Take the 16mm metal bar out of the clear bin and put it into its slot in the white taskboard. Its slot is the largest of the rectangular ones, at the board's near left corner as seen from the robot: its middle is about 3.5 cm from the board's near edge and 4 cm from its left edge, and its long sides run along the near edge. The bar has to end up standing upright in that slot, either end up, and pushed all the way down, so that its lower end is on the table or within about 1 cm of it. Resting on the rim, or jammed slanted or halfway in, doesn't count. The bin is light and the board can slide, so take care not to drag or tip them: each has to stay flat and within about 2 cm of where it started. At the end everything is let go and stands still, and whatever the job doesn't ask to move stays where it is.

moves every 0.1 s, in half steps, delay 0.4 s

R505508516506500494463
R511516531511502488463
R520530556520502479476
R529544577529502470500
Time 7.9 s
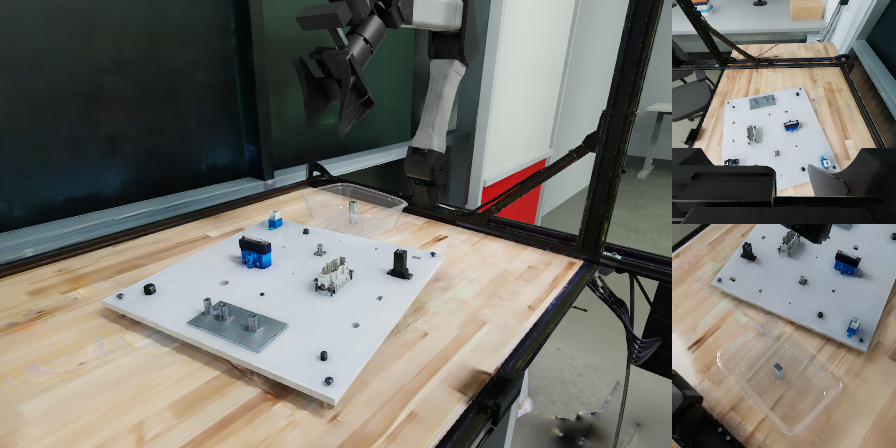C521 R496523426446567448430499571074

R530542568527500474509
R537548572529500470500
R541554576533498468500
R536546564529498470500
R536550569530498469500
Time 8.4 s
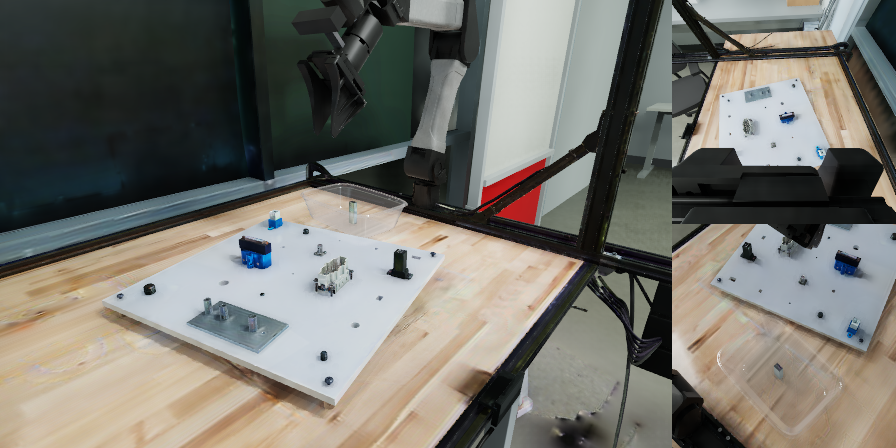C521 R496525432449573454432499573038

R537556572532498465500
R531552562528498469500
R535558566531498467500
R541564572533498463500
R538558561529498466500
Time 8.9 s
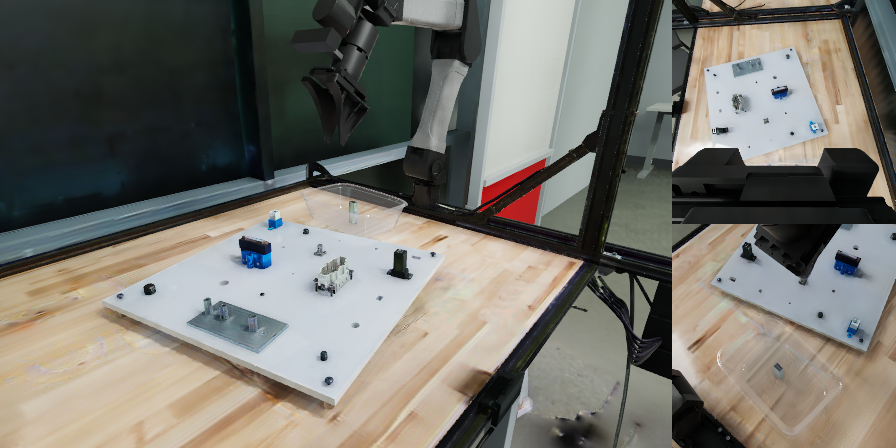C521 R500530443460585466433498574036

R541570567531500462500
R544576571535500460500
R539568564530500464500
R539570564531500462500
R536568560531498467500
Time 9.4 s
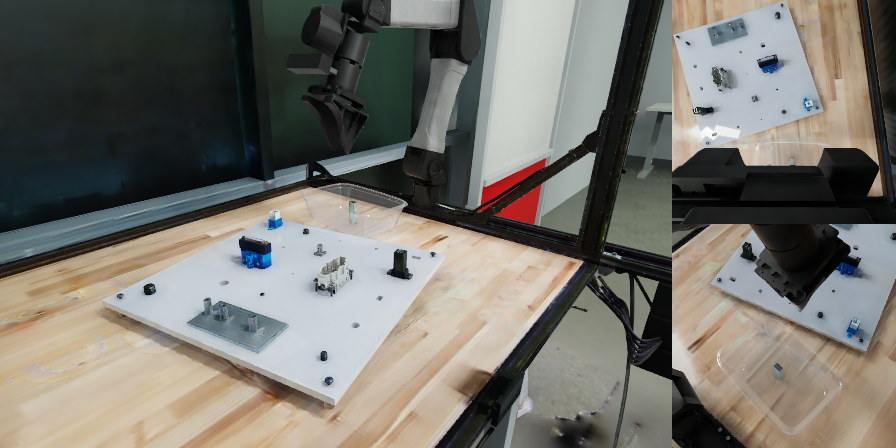C521 R502537453471593479434497575036

R533566558530498469500
R530564550526498473500
R524556540520498479500
R520550531515498485500
R514544525513500489500
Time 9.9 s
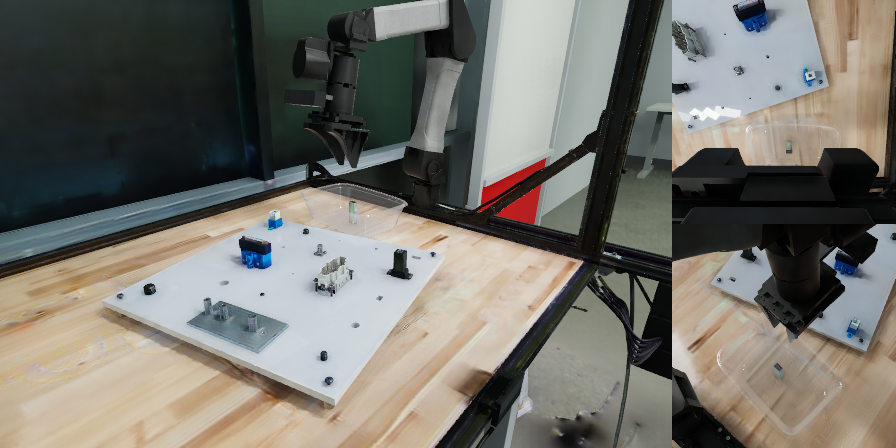C521 R506547461488599492434498575036

R509540521510500490500
R508538520509500491500
R509538518509500491500
R510536519510498490500
R510536519510498490500
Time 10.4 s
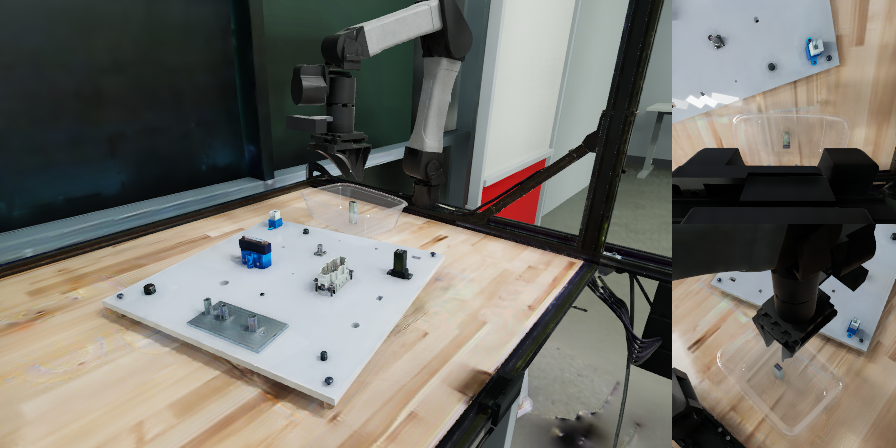C521 R509555465496600499434498575036

R510530519509498491500
R513526518509500491500
R511520517509500491500
R512518515508500493500
R512518515507500490500
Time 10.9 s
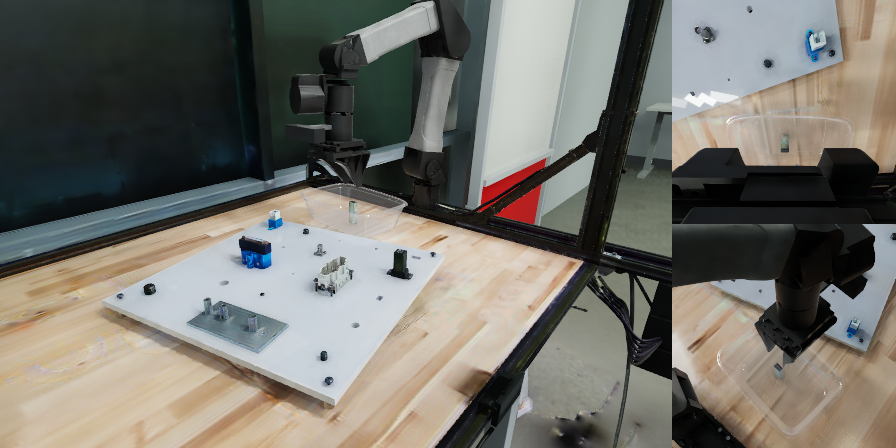C521 R509558466497600501434497575036

R512518515507500490500
R511514513506500492500
R509510509505498496500
R506504506
hold
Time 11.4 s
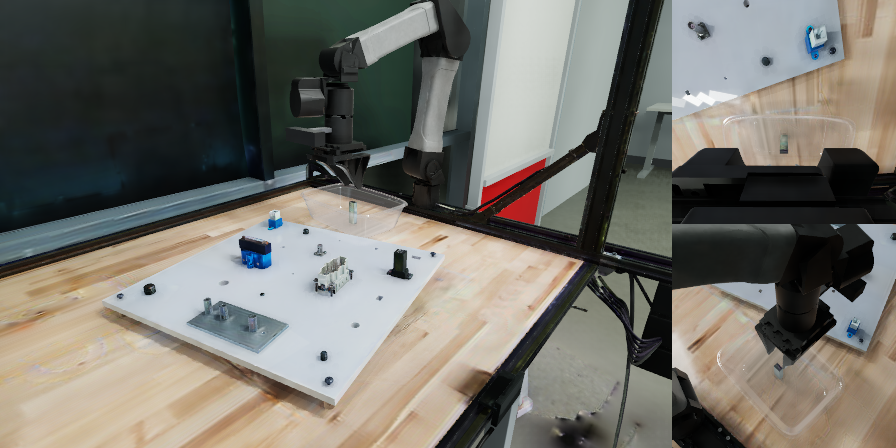C521 R509560467498600502434497575036

hold
hold
hold
R497508494
R490520488
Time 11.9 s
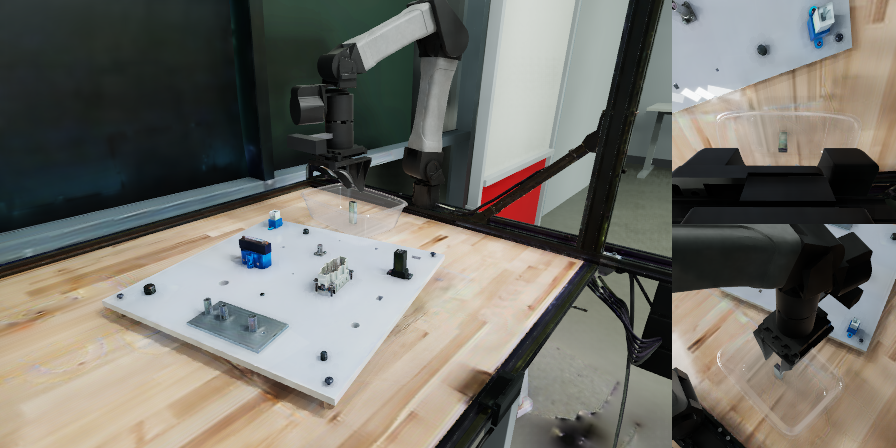C521 R510562468500600505434497575036

R489532487
R489538487
R490536488499498502500
R489522487
R489518487
R490518488
R496522491
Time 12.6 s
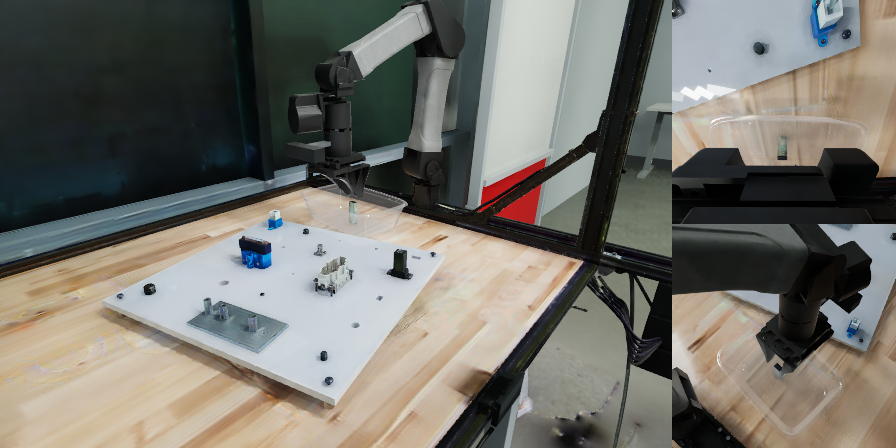C521 R509566468502600505433497575036

R498522492
R496522491
R493518492
R493512492
R495506493
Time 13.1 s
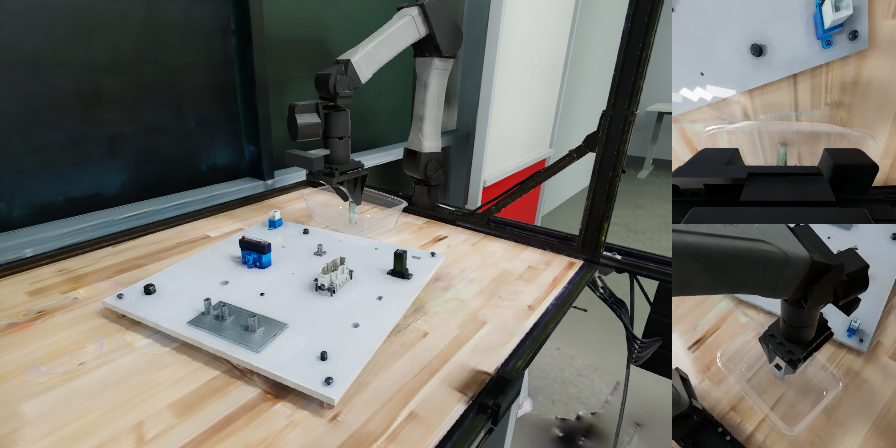C521 R509570467501600505433497574036

R497504494
R499504493
R498504495
R500504496
R500502496
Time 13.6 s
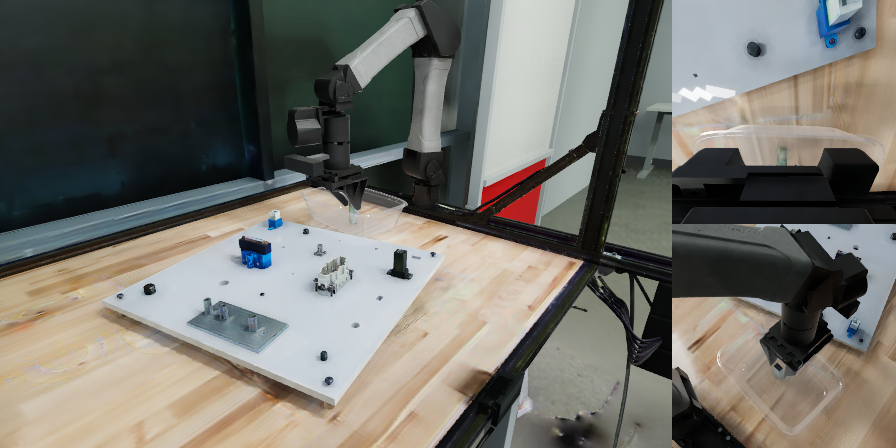C521 R508572467500600505433497574036

hold
hold
hold
hold
R500500500500502500464
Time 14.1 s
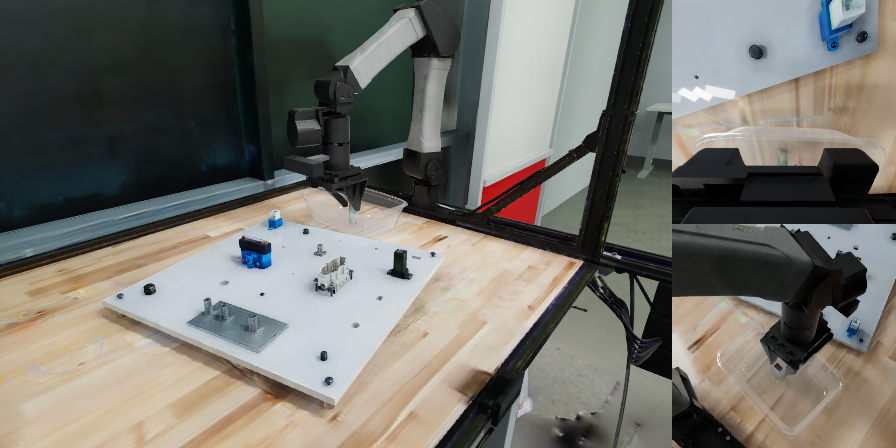C521 R508572467500600504432497574036

R500500500500502500464
R500500500500502500477
R499500502500502500487
R499500502500500500487
R499500502500500500487
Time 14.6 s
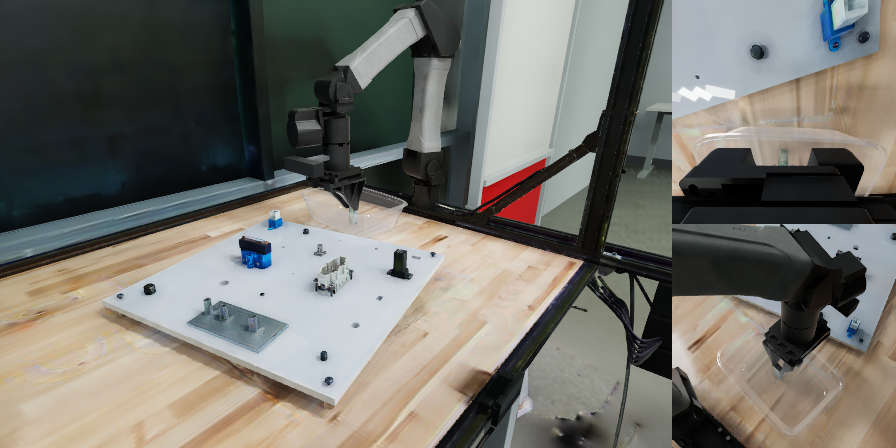C521 R508572466500600504432497574018

R500474500
R501448498
R509408480
R512376461497498505490
R526386442496492512490
R543412437494490515490
R553438438495490513490
R540460462499498506490
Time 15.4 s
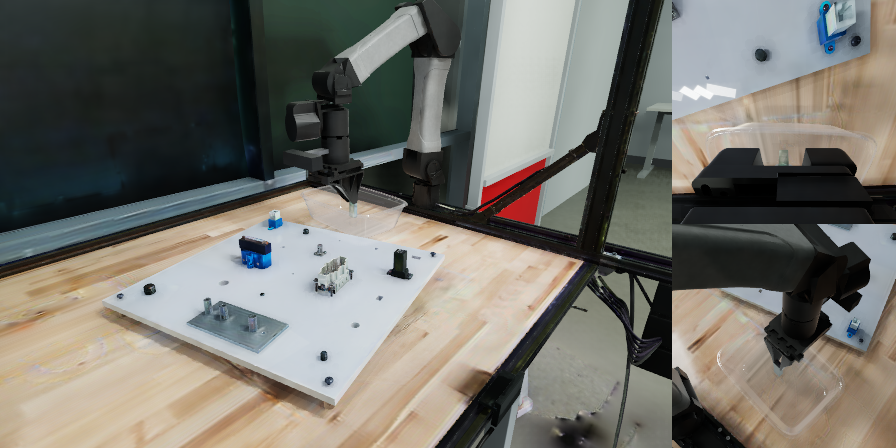C521 R508566465501600505432497574014

R528470456496498512490
R524476442493498517490
R530480426491492520490
R520480436491494518490
R513486432487498520490
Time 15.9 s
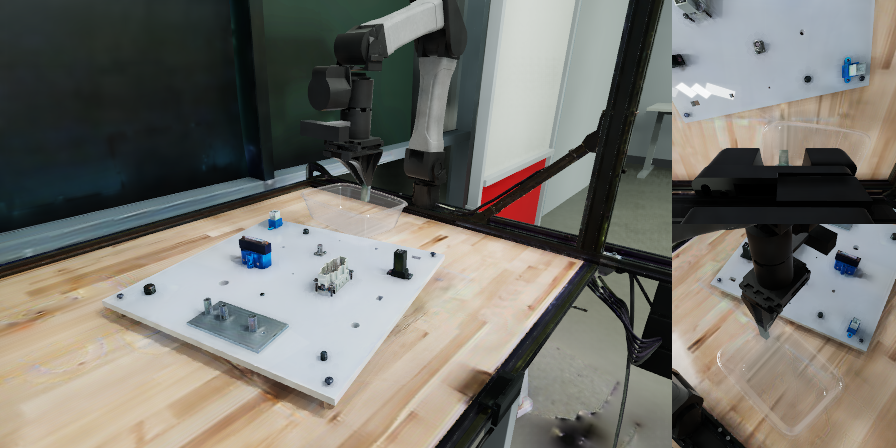C521 R515554452493600503426493566014

R512494427489498521490
R518500415488494523490
R513498428489496517490
R510500426486496518490
R510500422487496520490
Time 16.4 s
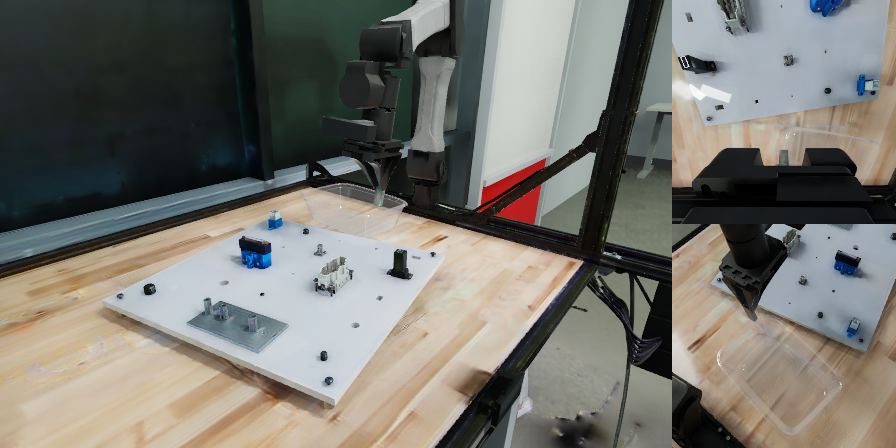C521 R522554441485599501422488561014

R516504414486492522490
R515502424486494518490
R508498434485498515490
R502494440489500512490
R503494443489500512490
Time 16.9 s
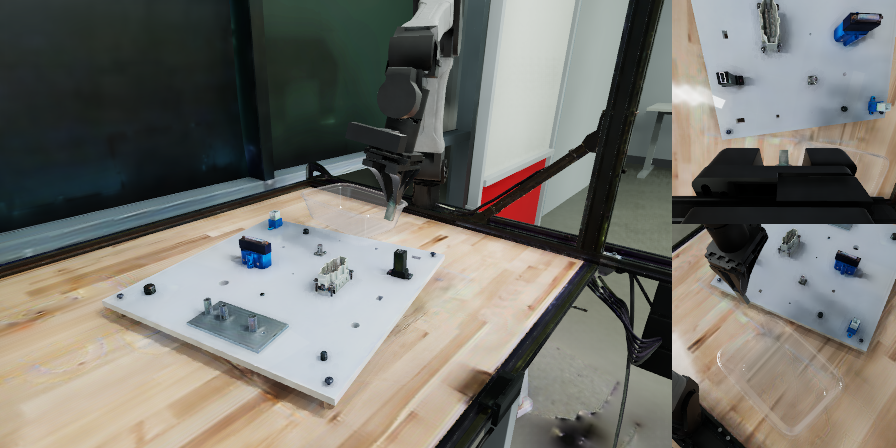C521 R528557429476597498419481555014

R506496446490498510490
R507494456489498508490
R502492462492500507490
R501490464490500506490
R501490464493498505490
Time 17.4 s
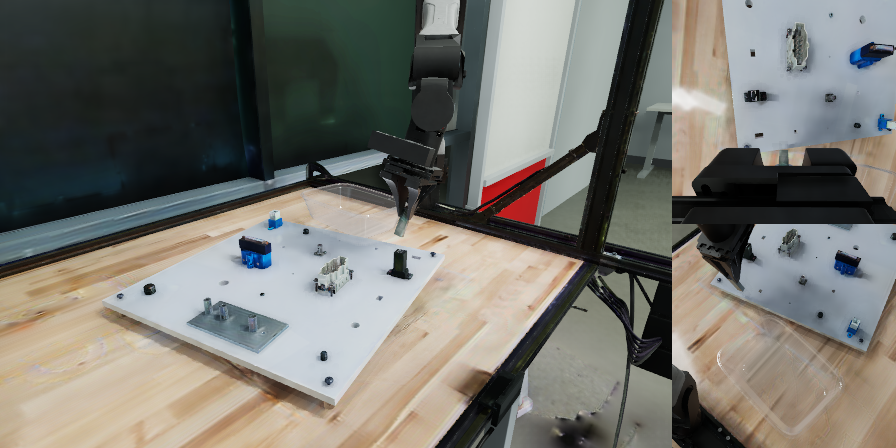C521 R531560419469595494418477552014

R503490465493498505490
R504490466493498505490
R503488472491498504490
R501486478492500502490
R497486480494500503490
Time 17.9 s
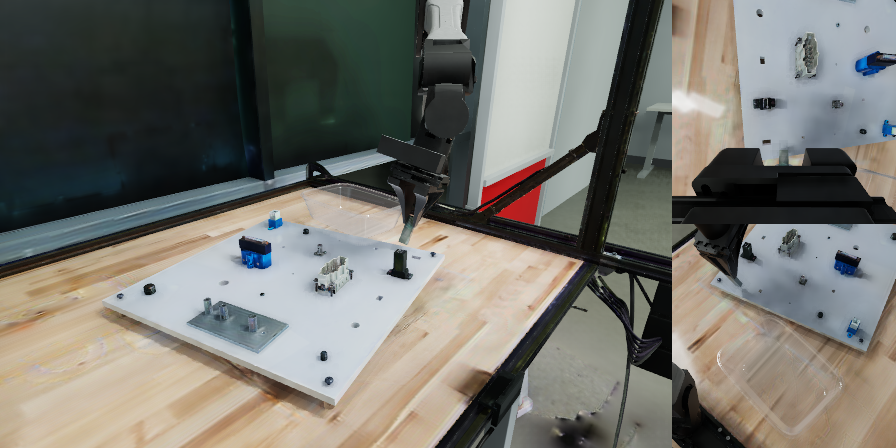C521 R533562415467594493418475552014

R498486483494500503490
R498486483494500503490
R497486485495500502490
R499488486
R498492490
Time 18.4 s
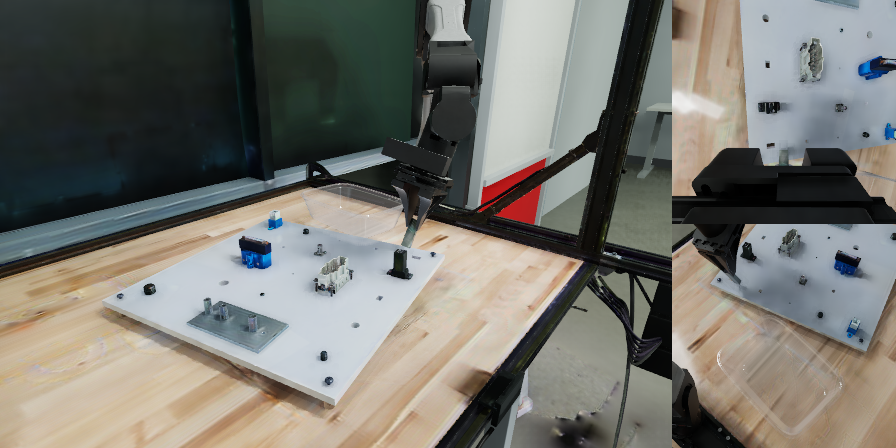C521 R534562414466594492418475551014

hold
hold
hold
hold
hold
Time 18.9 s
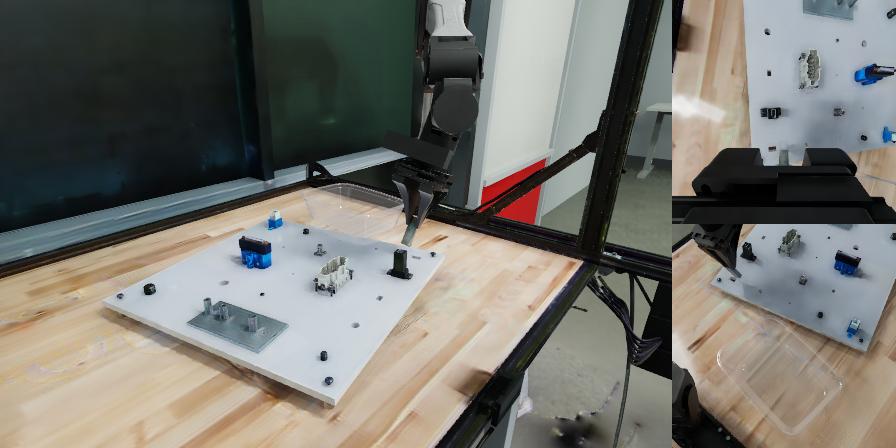C521 R533560411465593489418475552014

hold
R507506495500496500490
R514512491
R515516488500492500490
R514516487500494500490
R507512490
R504512493
R502514496502498501490
R500516496503498499490
R499520497
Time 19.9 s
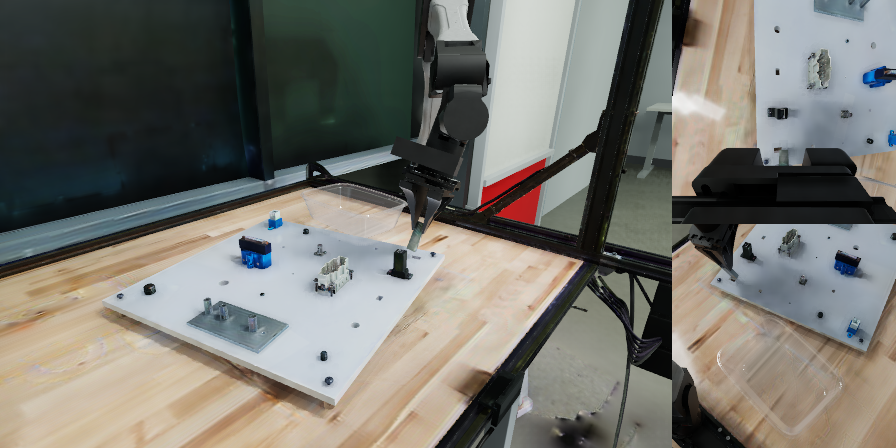C521 R536563410465593489417475549014

R499516497
R499508497
R500506500
R500506500
R500506500
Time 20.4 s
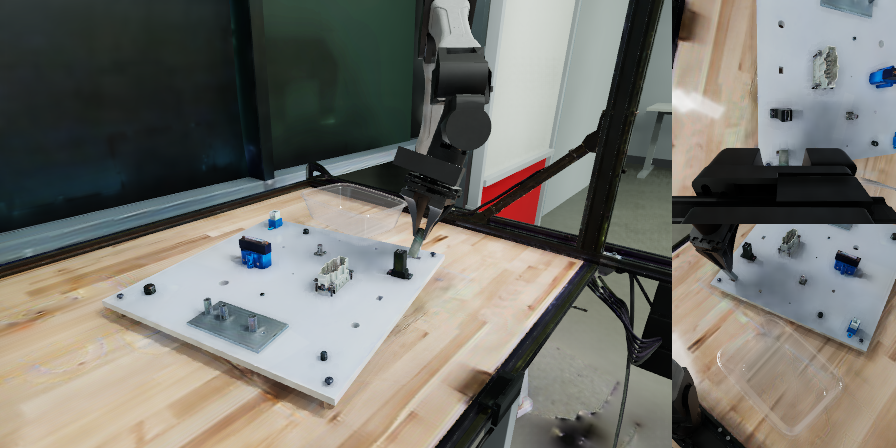C521 R536565409466593490416474548014

R500506500
R500506500
R500506500
R500506500
R500506500
R500506500
R500506500
R500506500
R500506500503500499490
R500508500
R507508499503498499490
R515508497503494499490
R522508498503492499490
R527508501504490497490
R529508502505492496490
R528508503505492496490
R524508506506494494490
R523508508506496494490
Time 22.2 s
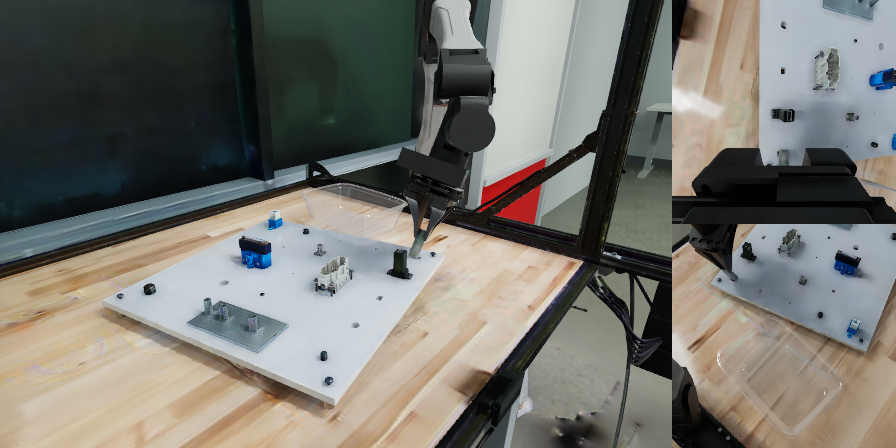C521 R537565409464593490416472547014

R521508507506498492490
R521508507506498492490
R521508507505498491490
R521510507506498492490
R520512506506498492490
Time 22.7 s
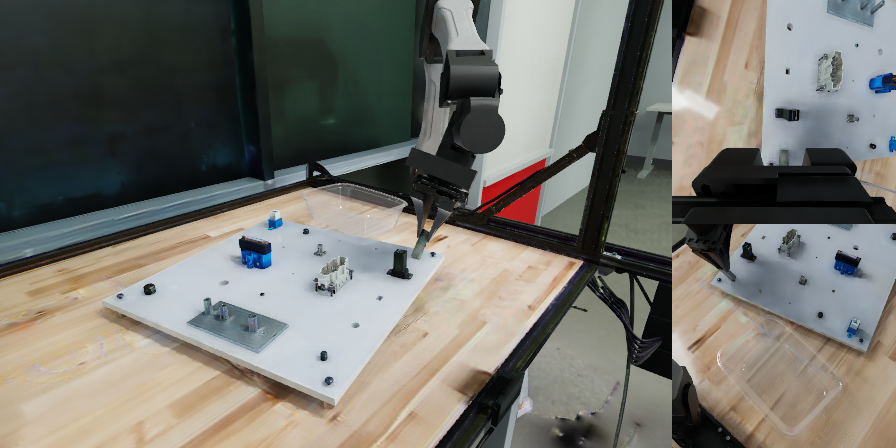C521 R538565408462592489415470544014

R517512507507498490490
R514512507499508484490
R510514510492516477490
R507514508497514471490
R508514506502512462490
R505514503510508460490
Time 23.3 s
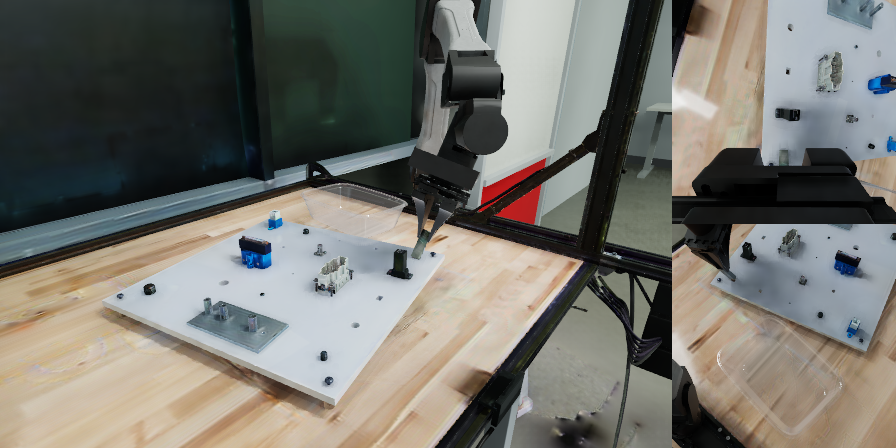C521 R538565408461592490415469544013

R504516500514504460490
R503518499516502461490
R502520501515500463490
R500522500514500465490
R498524499514498469490
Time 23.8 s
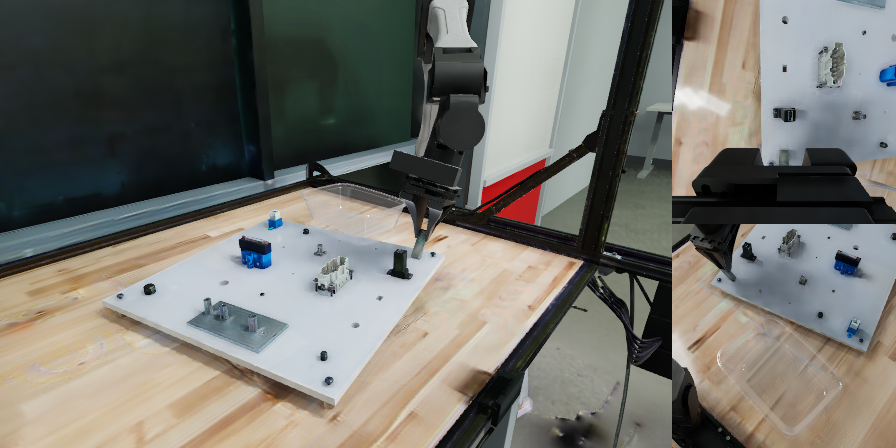C521 R537565409473596491415480549013

R496528498511498474490
R495532497509498480490
R494534499507500488490
R492538498505500491490
R490542497505500496490
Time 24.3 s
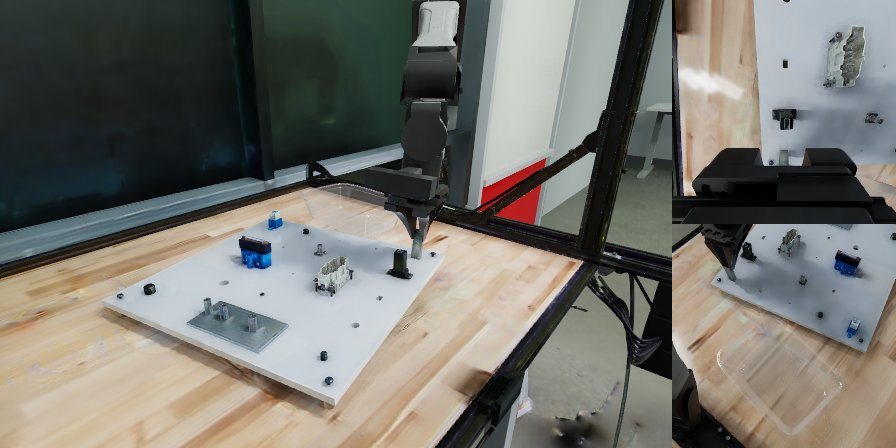C521 R535565408491600499413492549013

R491546495
R491550495503500499490
R491550495
R491550495
R491550495
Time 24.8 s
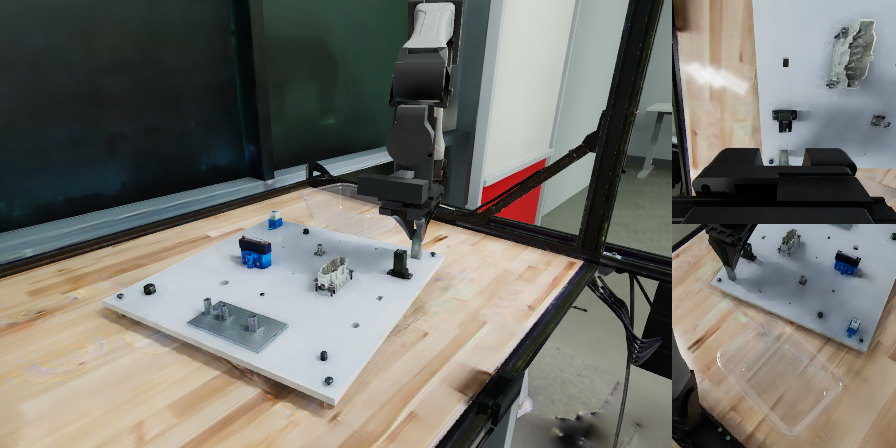C521 R534565408497600501413497548013

R491550495
R491550495
R491550495
R491550495
R491550495
R491550495
R491550495
R491550495
R491550495
R491550495
R500500500500500500490
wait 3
R498496499498500508490
R497490501495500513490
R496484503489500528490
R495480504483502541490
R492478507478506550490
R488476510475508555490
R485472508481508540490
R479472505488510527490
R478472504493510514490
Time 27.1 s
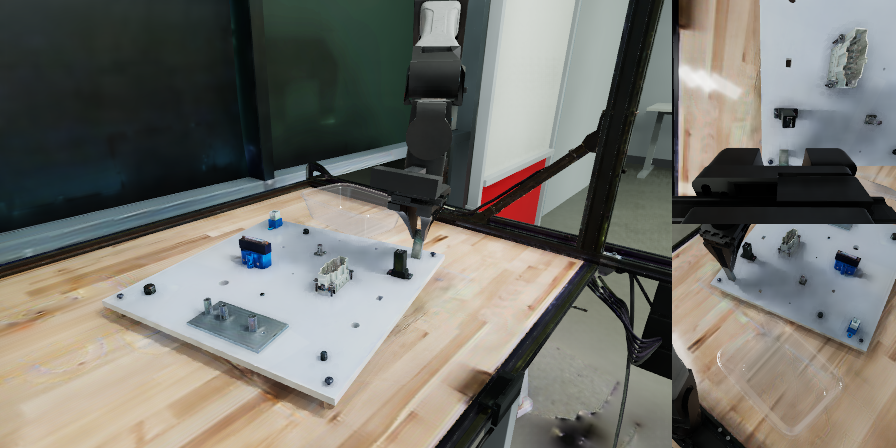C521 R536565408485599497412488546013

R479472505492510511490
R479474505493508512490
R479474505493506512490
R480474503494506511490
R482478504495504509490
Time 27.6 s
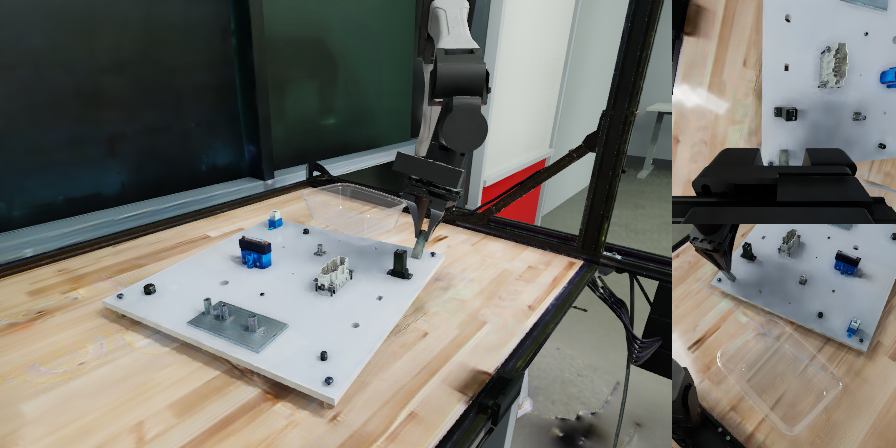C521 R537566409470595491414478547013

R489486503
R494496503
hold
hold
hold
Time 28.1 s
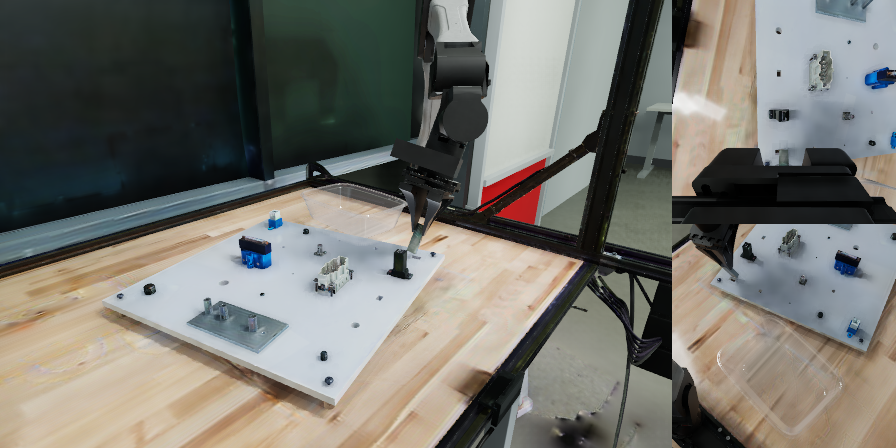C521 R535562409465593488417475550013

hold
hold
hold
hold
R505506498503498499490
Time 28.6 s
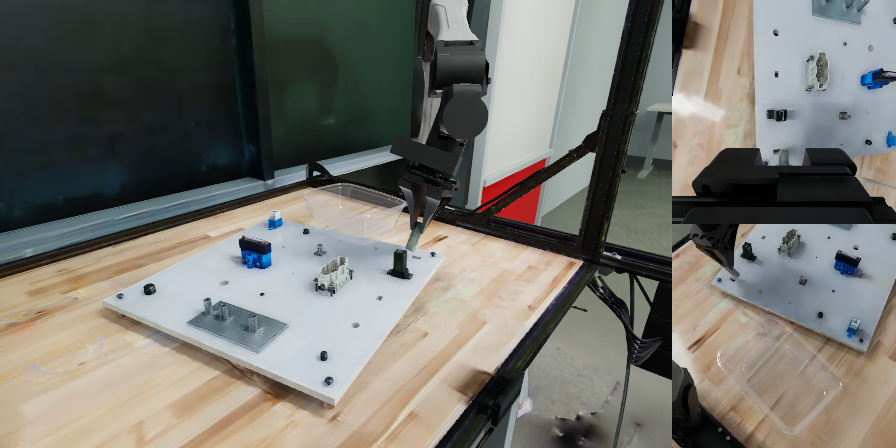C521 R535562409464593488417474550013

R511512497504496497490
R511512497
R511516497505496498490
R509522496505496498490
R509528496508496498490
R507532495508496498490
R507528495508498498490
R508520493
R508514493
R506510492
R506510492
R506510492
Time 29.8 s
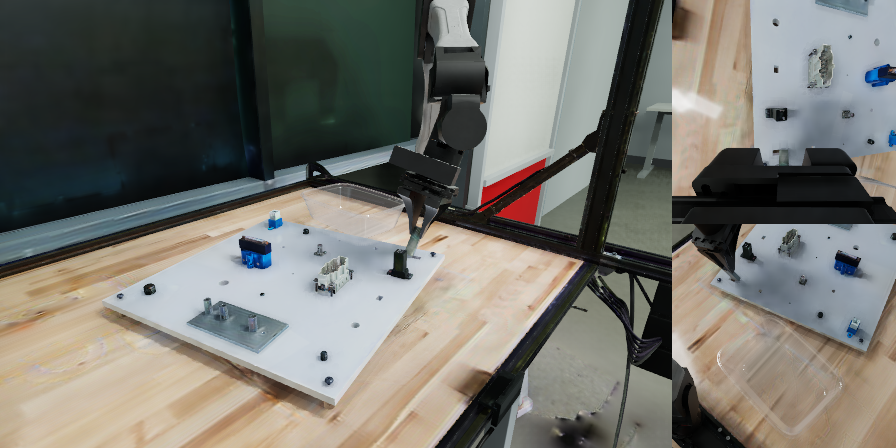C521 R535565410465593492417473549013

R506510492
R506510492
R506510494
R505508496
R505508496
R504508497
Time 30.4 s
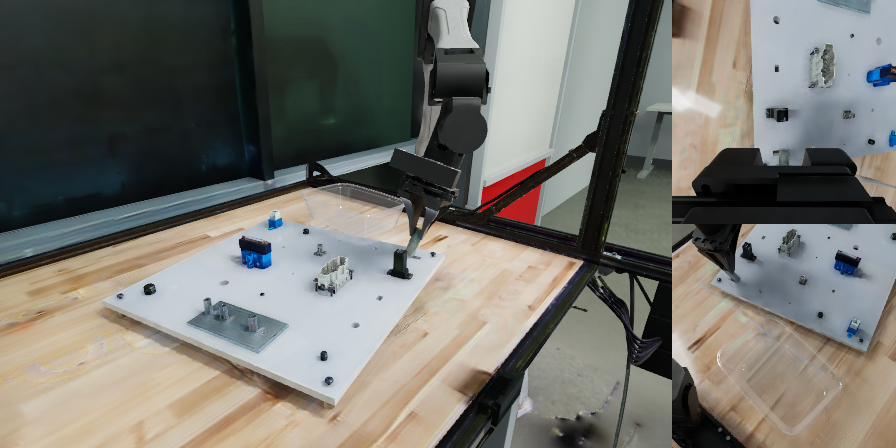C521 R535565410465593493417472548013

R504508497
R504508497
R504508497
R504508497
R501508498
R501506498
R501506498
R502506496
R501506498
R501506498
R506508497498498499490
R512510495498496499490
R517510493499494497490
R519510494499494497490
R525510495500492496490
R531510496500490496490
R532510499501490494490
R533510502502492492490
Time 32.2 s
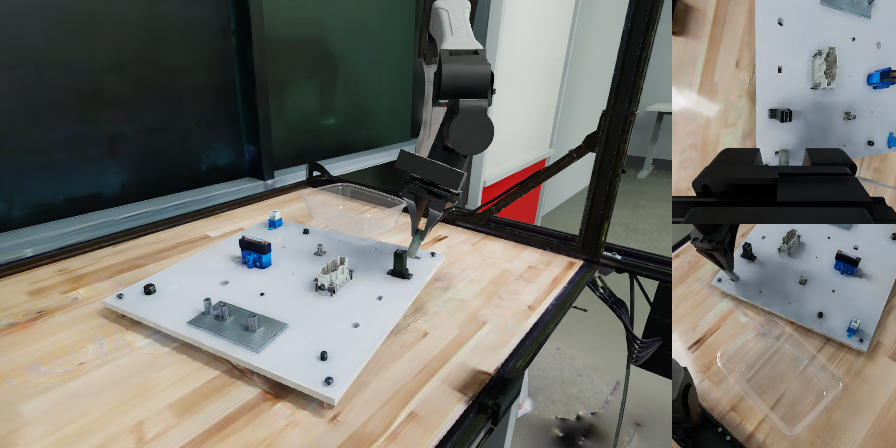C521 R536565409463593493417471547013

R526508502502496492490
R522506505500498491490
R522506505500498491490
R522506505500498491490
R520508504500498491490
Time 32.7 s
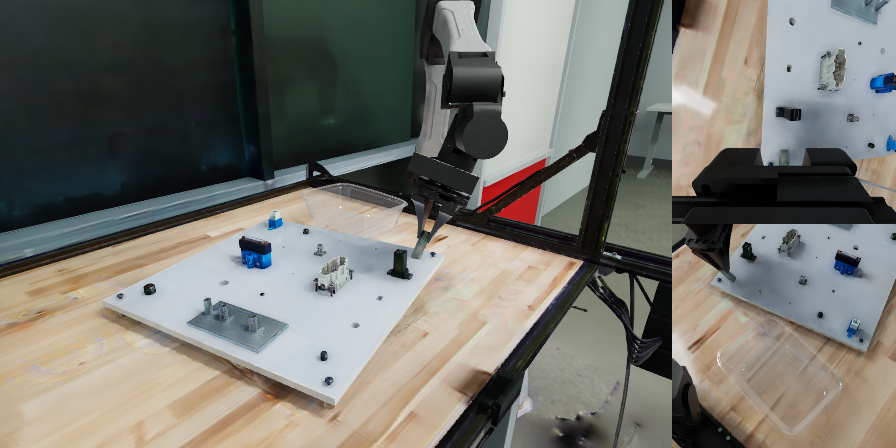C521 R538566409462592492415468543013

R520510504500498491490
R515512506497508485490
R510512507493518478490
R508512506497516471490
R509512505503514465490
R510514503508508464490
R510514503512504465490
R508514502512502468490
R507514504511500470490
R509512505508498477490
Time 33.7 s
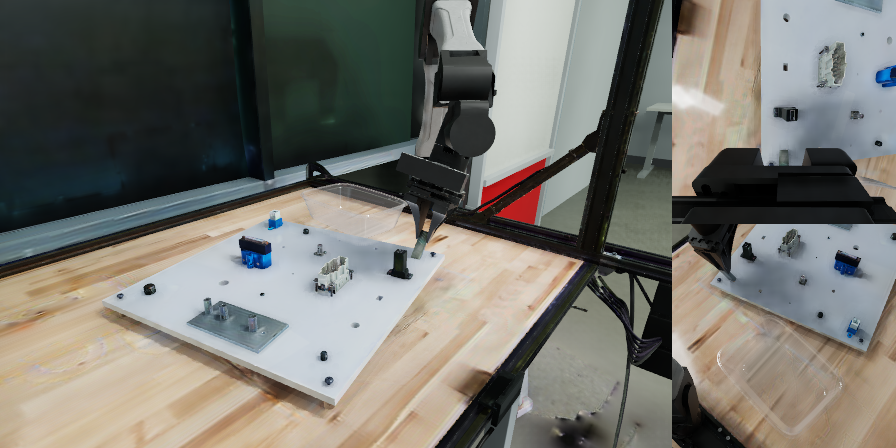C521 R537566409468595493416475548013

R511512506507498483490
R512510504504498488490
R513508505504498488490
R513508505504498488490
R512508504504498488490
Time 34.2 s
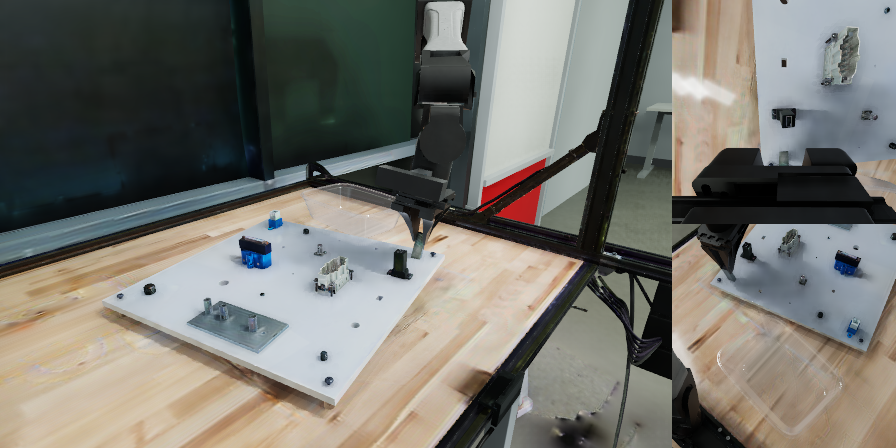C521 R536567408481598498415484549013

R512508504504498488490
R513508505504498488490
R513508505504498488490
R513508505504498488490
R512508504504498488490
R512506504504498488490
R513508505504500488490
R510508503507500483490
R506510501509500478490
R503512499511500472490
R500514500511498472490
R498514499509498475490
R498504499506496480490
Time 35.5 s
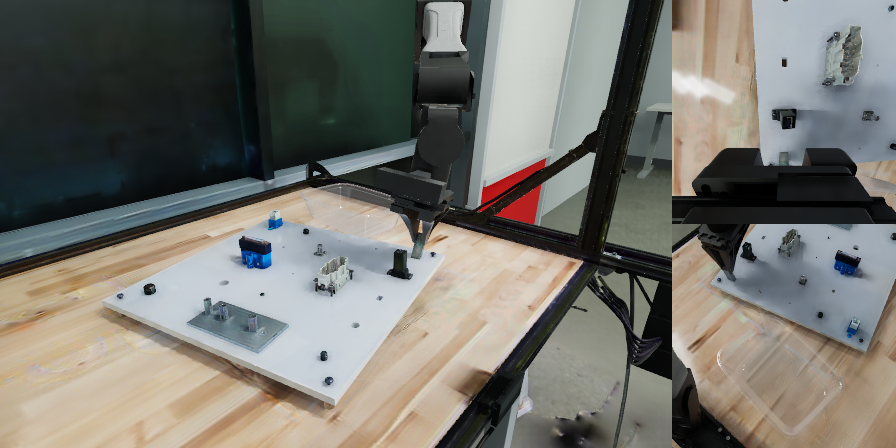C521 R536567408482598500414485549013

R498488499500498487490
R496486498498498490490
R495490497498498495490
R494494499
R494498499498500499490
